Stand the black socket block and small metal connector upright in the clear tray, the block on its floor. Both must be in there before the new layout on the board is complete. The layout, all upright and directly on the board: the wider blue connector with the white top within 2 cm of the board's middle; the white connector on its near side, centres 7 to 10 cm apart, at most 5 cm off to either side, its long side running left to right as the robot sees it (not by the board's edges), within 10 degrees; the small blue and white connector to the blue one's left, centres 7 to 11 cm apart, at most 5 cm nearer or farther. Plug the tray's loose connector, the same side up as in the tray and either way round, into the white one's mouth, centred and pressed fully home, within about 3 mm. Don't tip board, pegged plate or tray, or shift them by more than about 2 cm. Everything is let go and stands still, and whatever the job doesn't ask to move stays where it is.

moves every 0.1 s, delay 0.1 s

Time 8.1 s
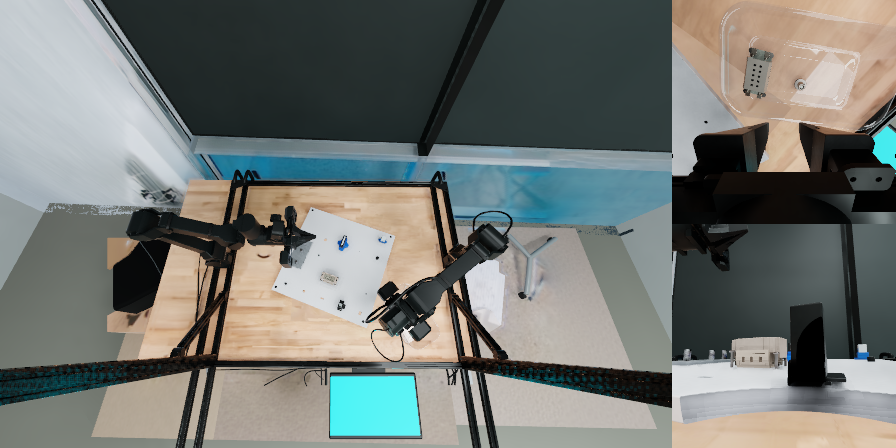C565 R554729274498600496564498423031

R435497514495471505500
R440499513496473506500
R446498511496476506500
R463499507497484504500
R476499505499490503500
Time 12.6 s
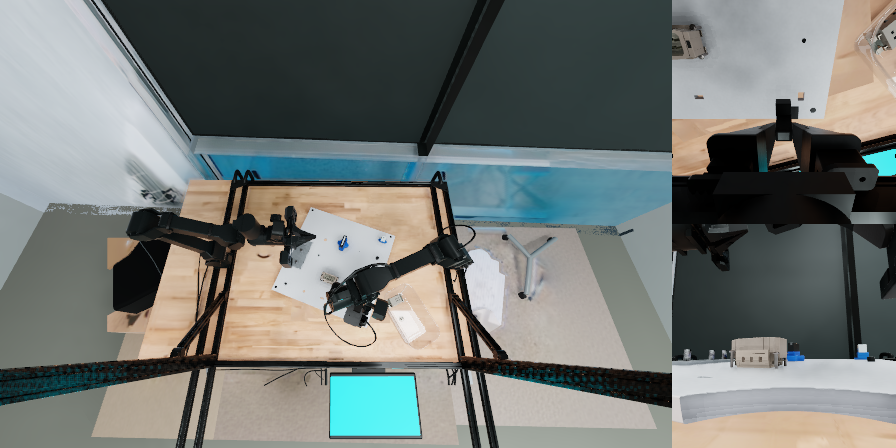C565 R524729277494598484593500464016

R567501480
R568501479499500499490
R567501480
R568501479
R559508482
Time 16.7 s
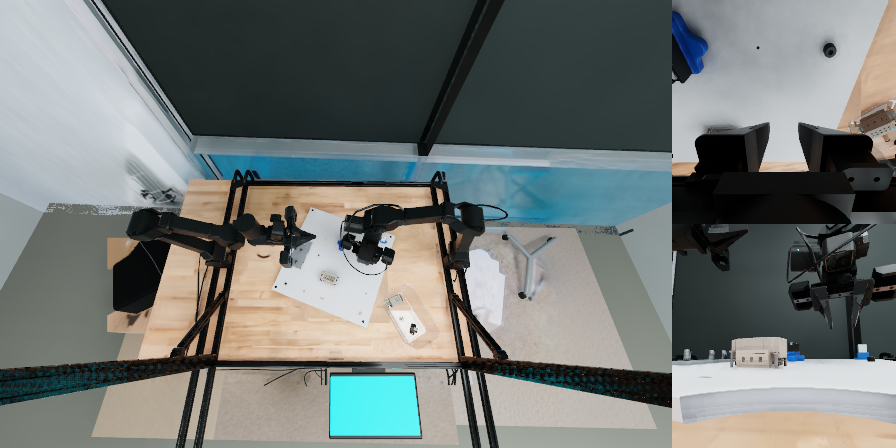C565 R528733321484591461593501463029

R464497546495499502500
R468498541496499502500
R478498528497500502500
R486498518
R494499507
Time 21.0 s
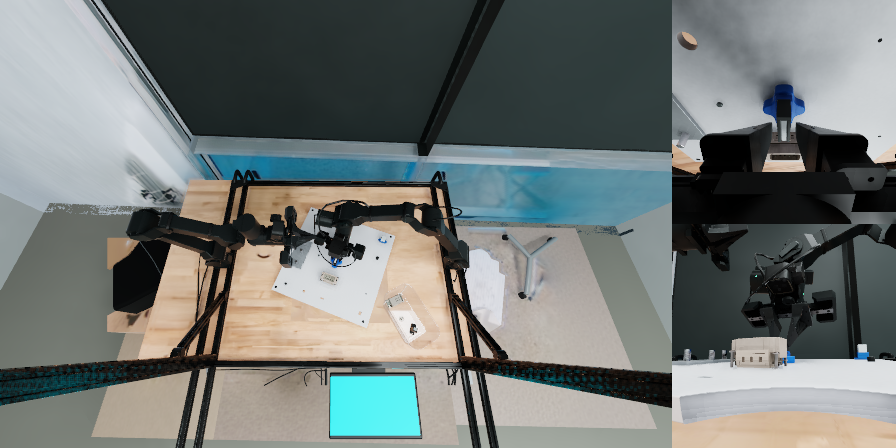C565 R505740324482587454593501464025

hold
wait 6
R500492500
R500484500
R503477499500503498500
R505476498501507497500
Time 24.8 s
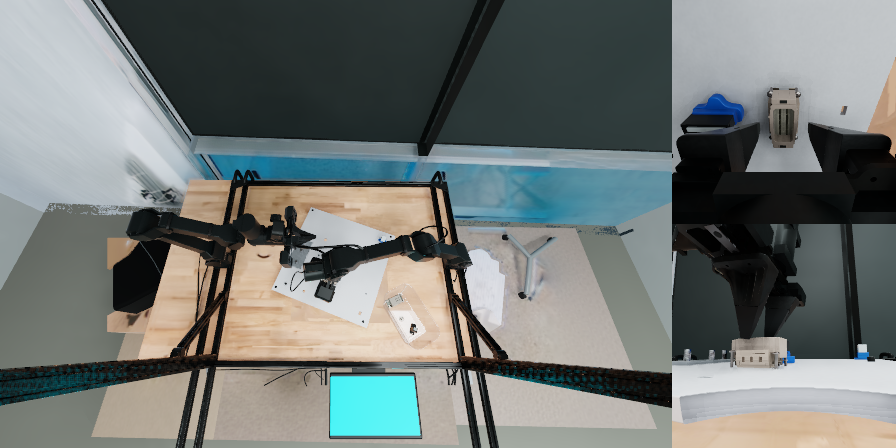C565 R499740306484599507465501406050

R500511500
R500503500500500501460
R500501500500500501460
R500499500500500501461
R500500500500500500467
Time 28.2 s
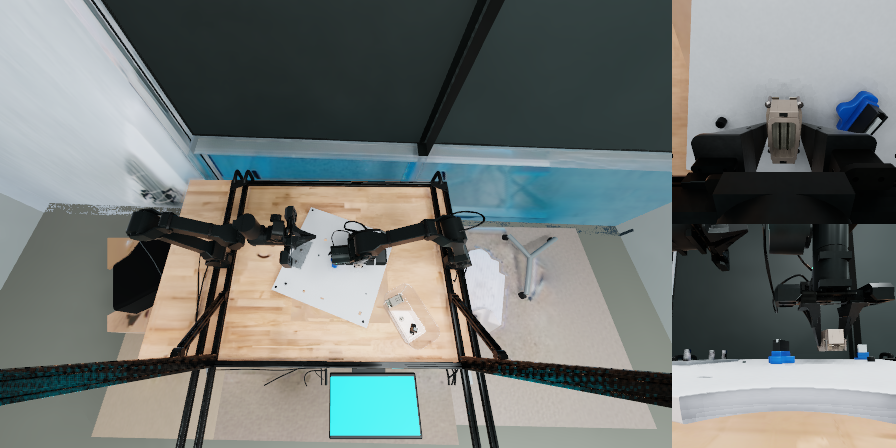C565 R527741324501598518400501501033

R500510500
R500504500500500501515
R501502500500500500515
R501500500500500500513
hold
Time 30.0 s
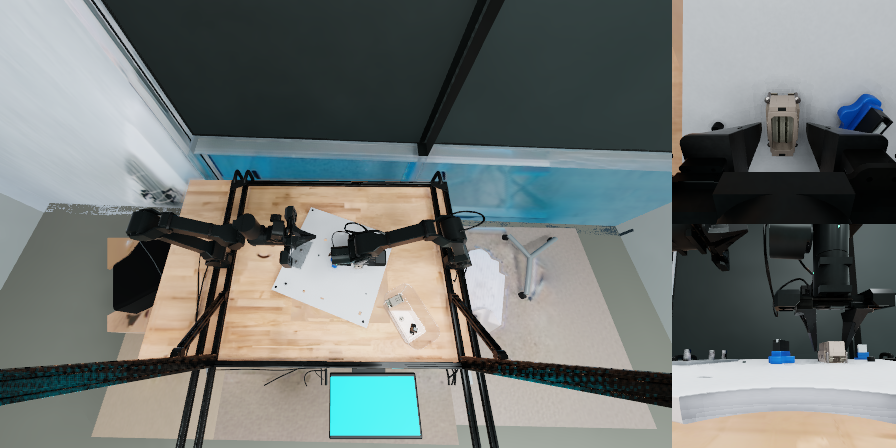C565 R526741324500598518400500502046

R514480511495505502500
R526490519491509503500
R538499530486514503488
R545500536483516504488
R544502535483516503492
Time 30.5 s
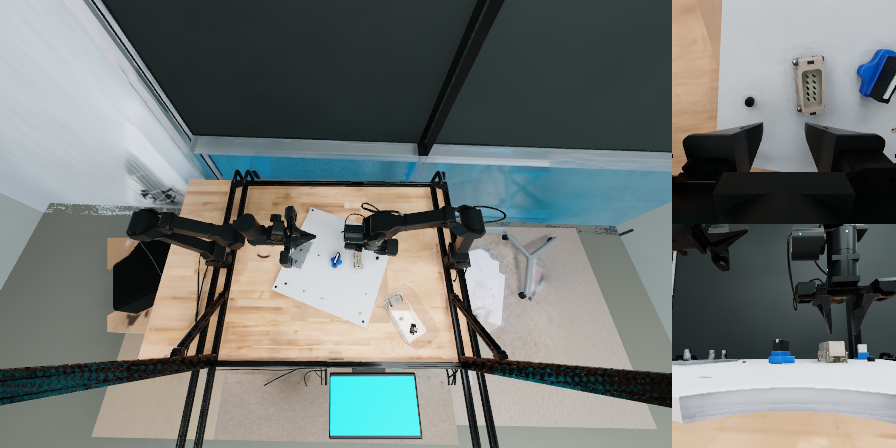C565 R538734333498600503402497518040

R540501530485514502500
R527500520489509501500
R517500513493506501500
R507500504497502500500
R503500501
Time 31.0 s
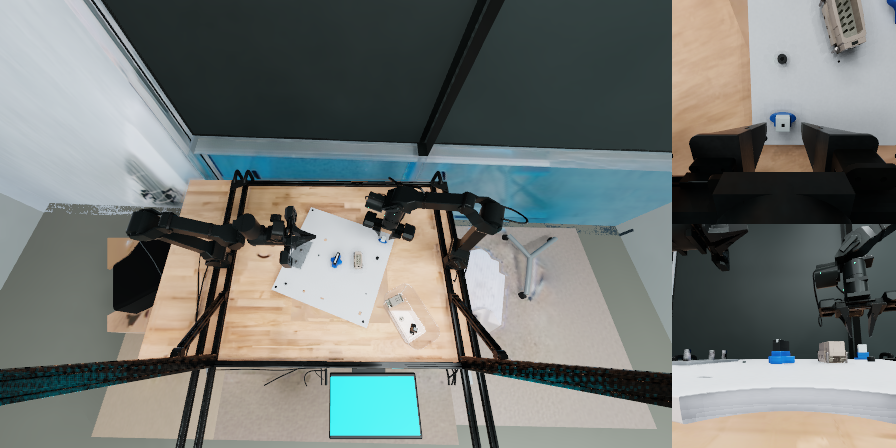C565 R552733345494599485407500536035

hold
hold
hold
R499506501
R500512501
R500516501
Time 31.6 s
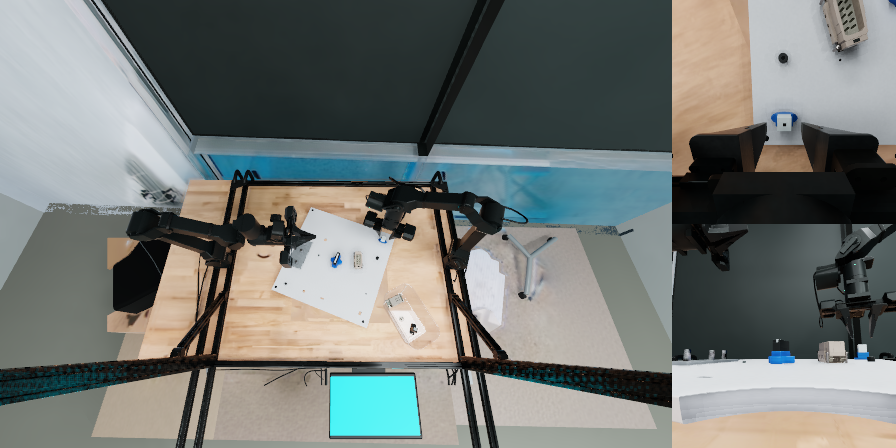C565 R553735345494599484407500536035

R500517501
R500512500
R500507500
R500503500500500500464
R500502500500500500464
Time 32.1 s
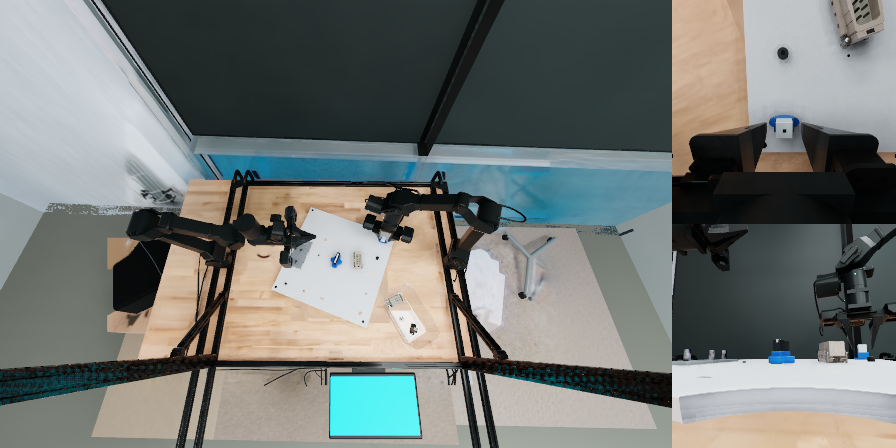C565 R553740345494599484407500536029

R501501500500500500477
R500500500500500500484
R500500500500500500484
R500500500500500500484
R500495500
R501490500
R500478500
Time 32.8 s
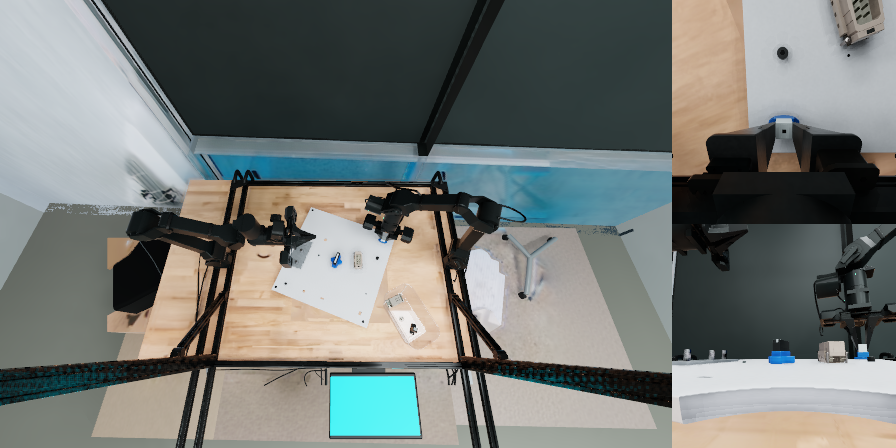C565 R553740345494599484407500536016

R500470500
R500474500
R500483500
R500492500
R500497500
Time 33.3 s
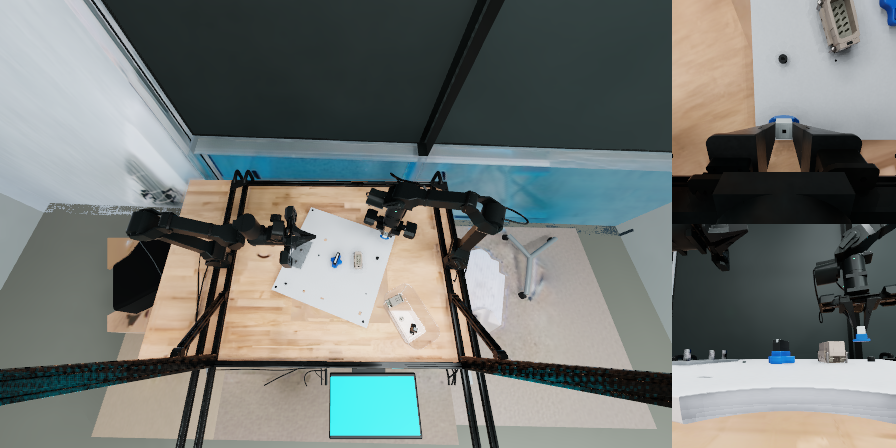C565 R553730345494599484407500536016

hold
hold
R495499495
R489499490500501500490
R475499477500503500490
R465499469500505500490
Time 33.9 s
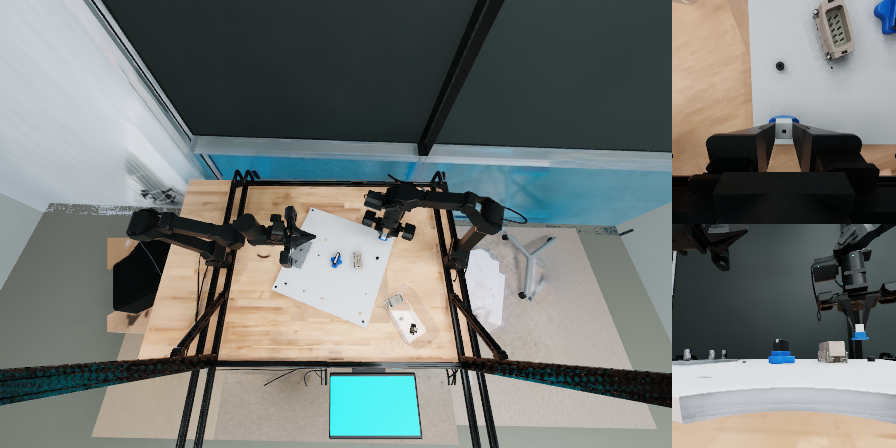C565 R550729342494599484407500536016

R455499459499506501490
R450498456499507501490
R448498454500507501490
R449498454500507500490
R449500455500506500490
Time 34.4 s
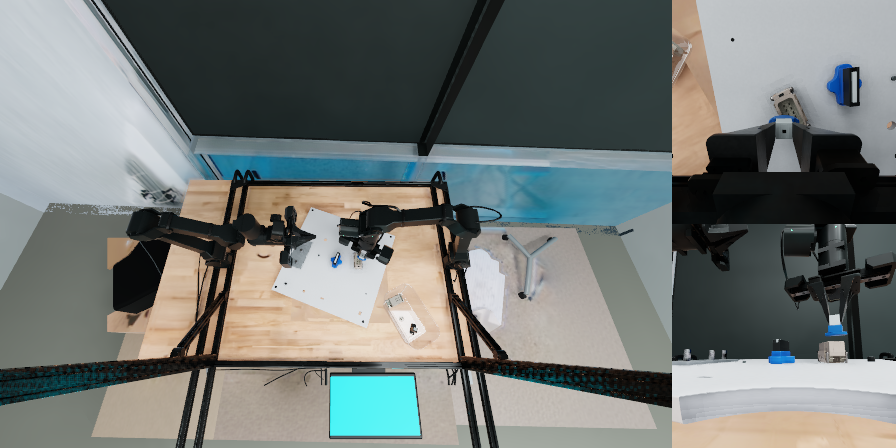C565 R526729321492599485411500546016

R450501455499506500490
R457511462499506501490
R464521469500505501490
R480524483
R491521492
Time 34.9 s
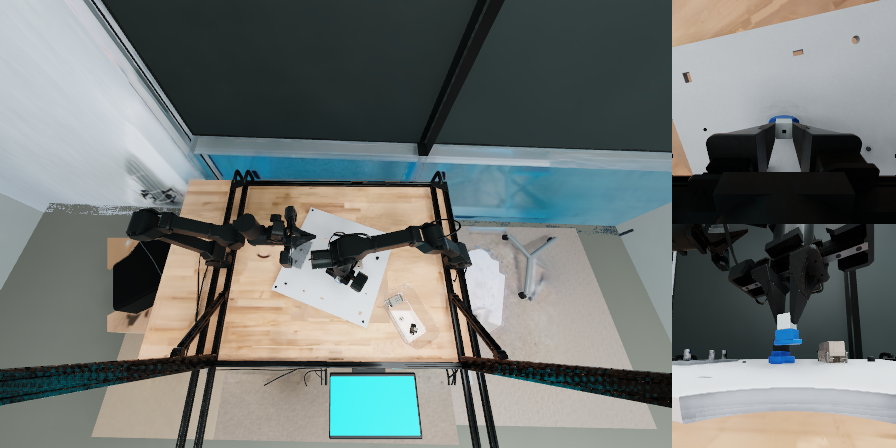C565 R506735302491599486416500554016

R498514499
R500510500
R500504500500500500515
R500501500500500499515
R500500500500500499513
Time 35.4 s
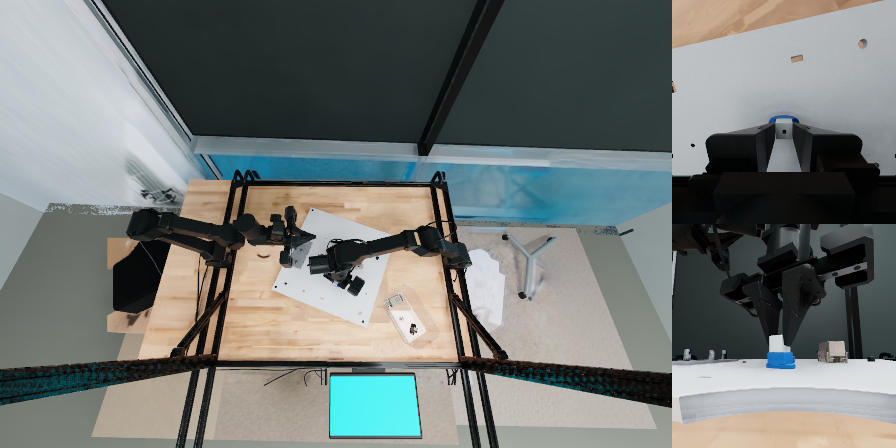C565 R505741301491599486416500554022

hold
hold
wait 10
R501493500
R501486501
R504480499501492501500
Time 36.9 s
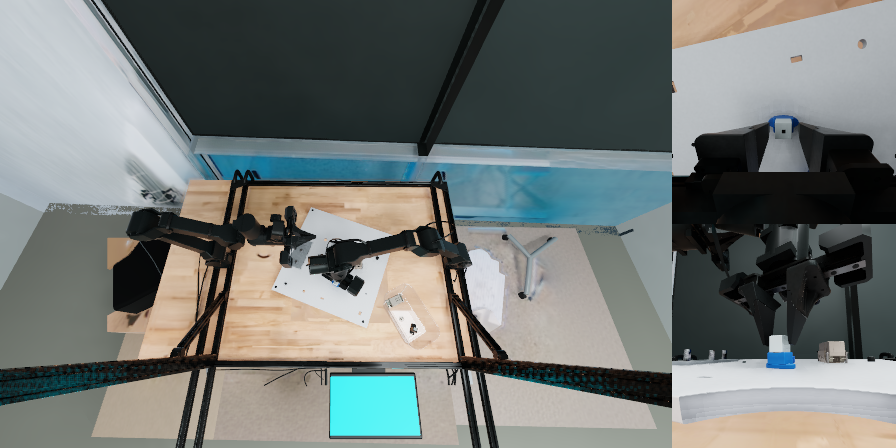C565 R504739301491599486416500554030

R507478497503485501500
R513483494505472501500
R517489492507464501500
R519496491507458500500
R520498491507457500500
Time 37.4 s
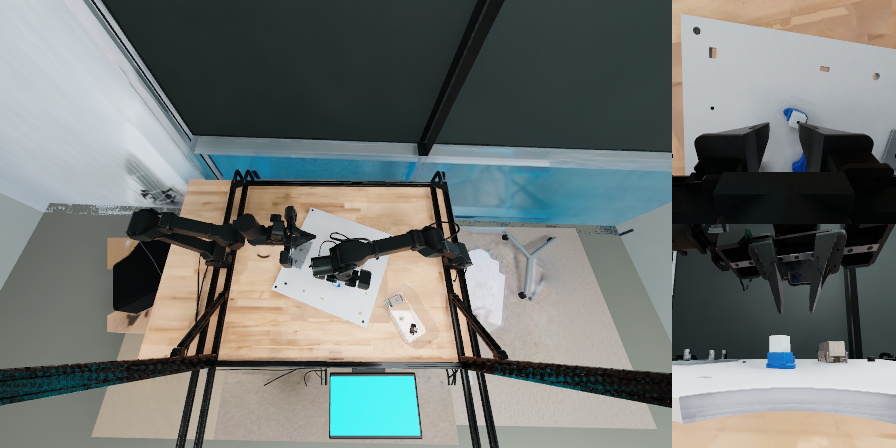C565 R510731299495599489401497516030

R520499492506457500500
R520500492505457499500
R520501492504457498500
R520501492504457497500
R520501492503457497514
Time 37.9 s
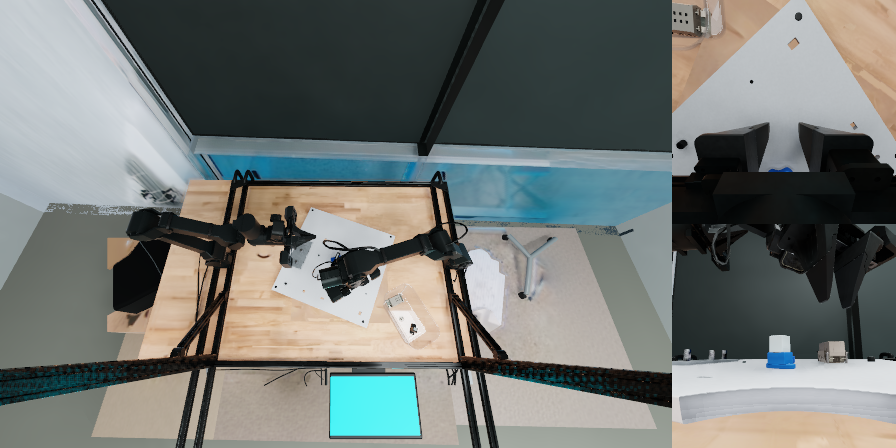C565 R520731295502600495417500444030

R520500492503457497514
R520501492502457496509
R520501491501456496500
R520500492500456495500
R520500492500457494500
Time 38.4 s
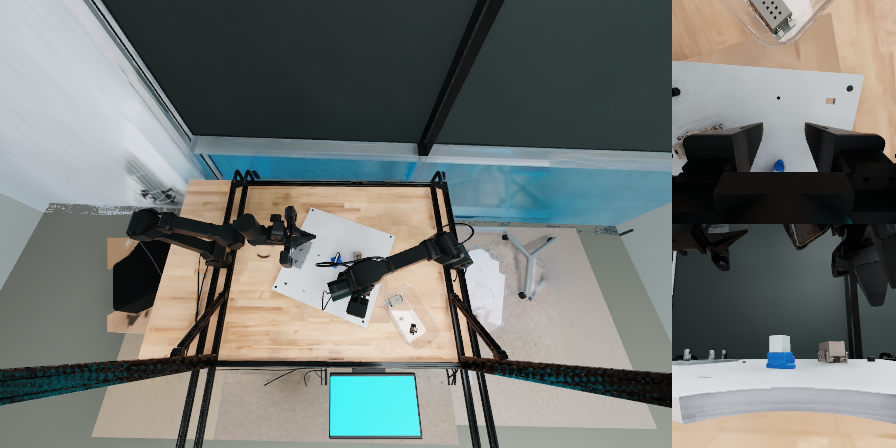C565 R530731291509600501478503402043

R518500493499461494500
R516500493499465495500
R511500495499475497500
R507500497499484498500
R503500499500494499500
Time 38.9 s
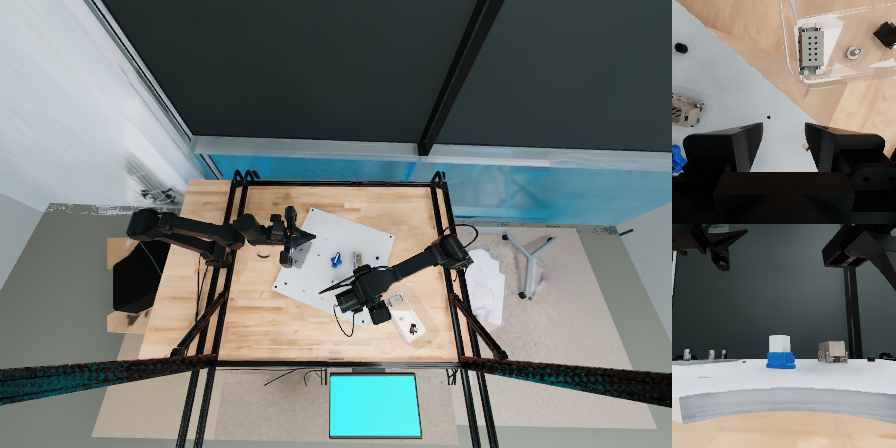C565 R537731288515599506535500406043

hold
hold
hold
hold
R508500500
R516500500
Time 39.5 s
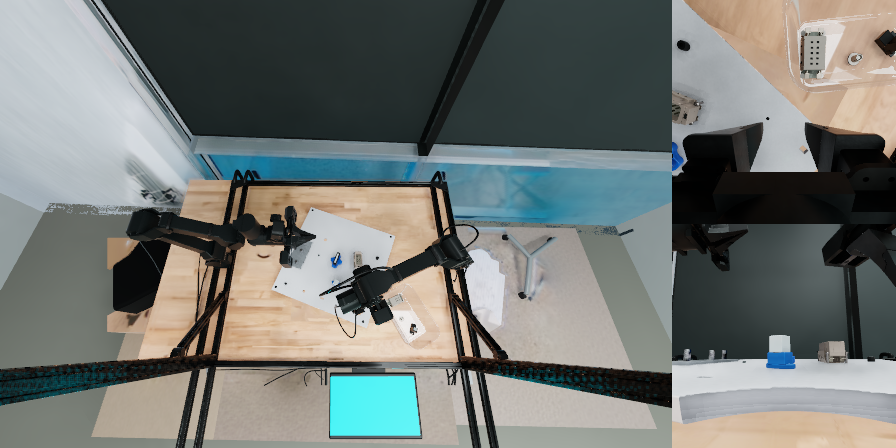C565 R538731288515599507538501408043

R537501499
R553501498
R553505497
R546509498
R525523499
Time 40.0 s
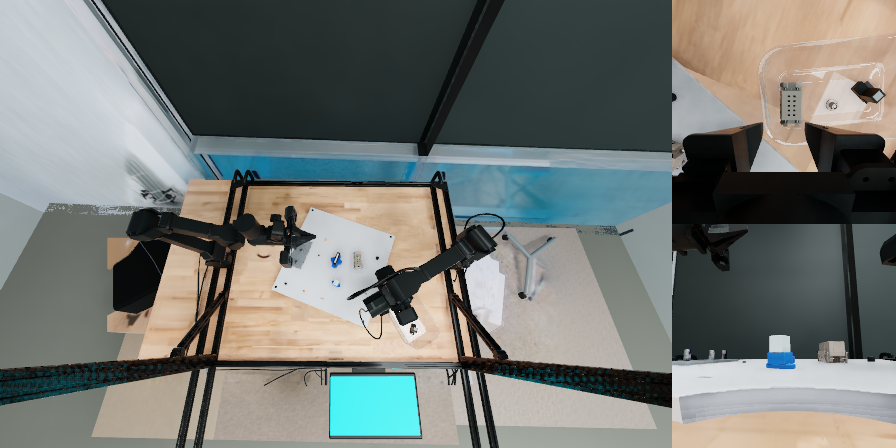C565 R559732288515599508539501408043

R510535499
R501534500
R500528500
R500519500
R501512500
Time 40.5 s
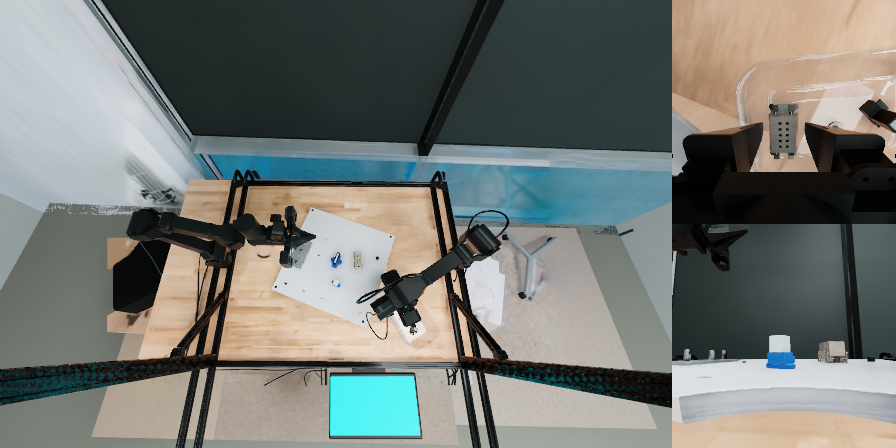C565 R563745288515599507538501407043

R500505500499500499460
R501502501500500499460
R500500500500499500467
R501500500500499500467
R500500500500500500467
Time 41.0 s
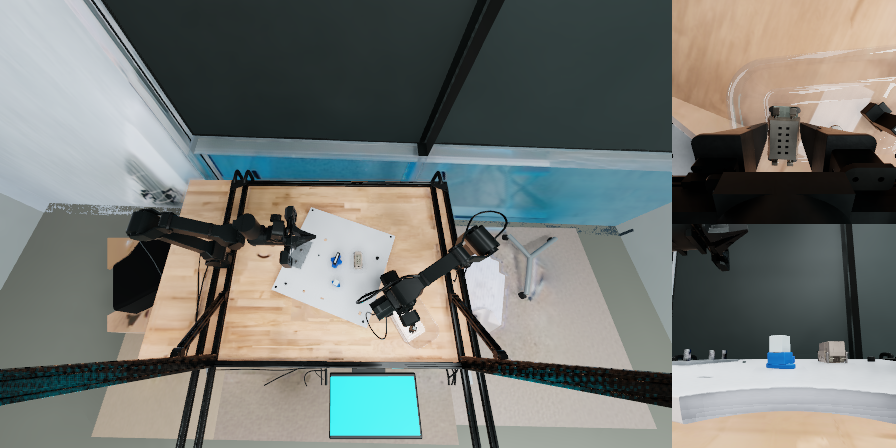C565 R563747288516599507538500408033

R501493500
R500484500
R500468500
R500457500
R500463500
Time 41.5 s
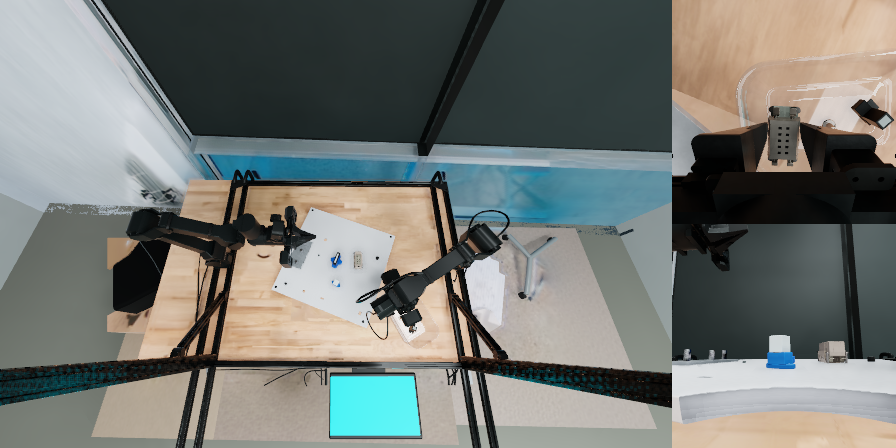C565 R563739288515599507538500408033

R501474500
R500488500
R500495500
hold
hold
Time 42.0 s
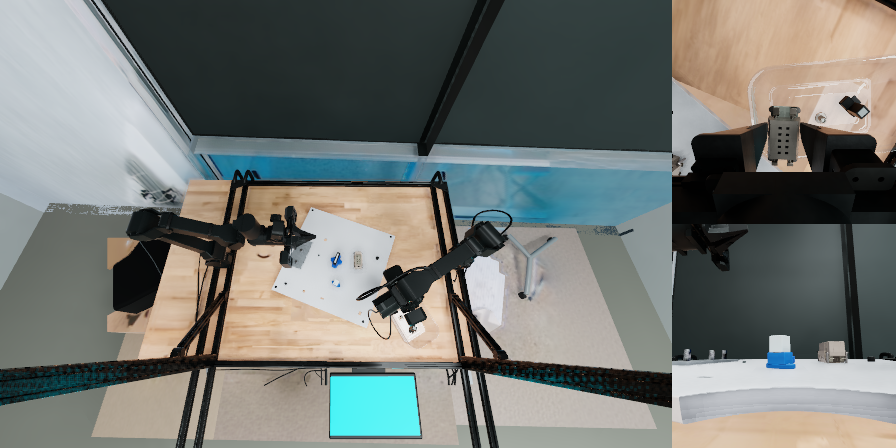C565 R563730287515599507538500408033

R497500503500505500490
R493500506500510500490
R486500513499523500490
R480500519499532500490
R474499525499541500490
R472499526499544500490
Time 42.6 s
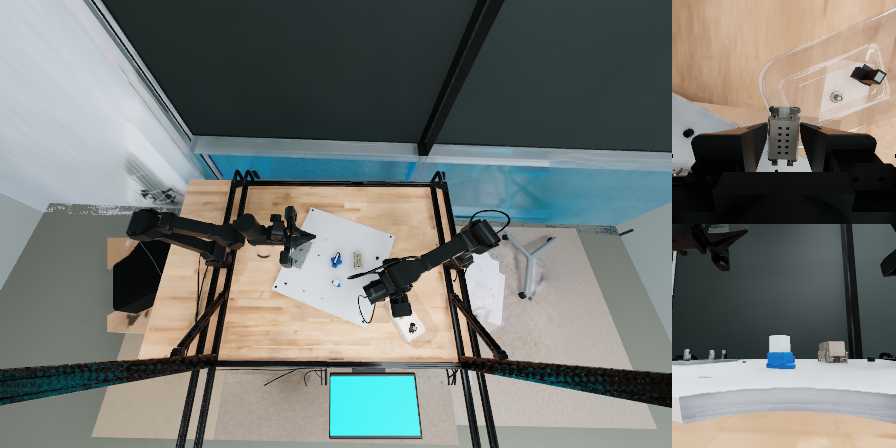C565 R557730294517599501504500400033

R471499527499546500490
R471500527500546500490
R471499527500546501490
R471499527499546501490
R470499527499546501490
